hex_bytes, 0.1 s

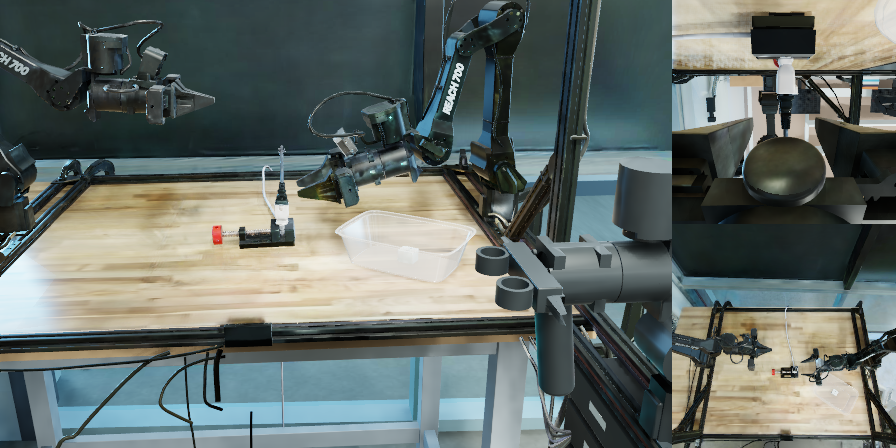R -61 358 1166, -96 26 -8, 8 0 -100, 60. Camera 461, 0 34 94, 100 1 0

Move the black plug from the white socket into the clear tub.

80980385C8008008006CE
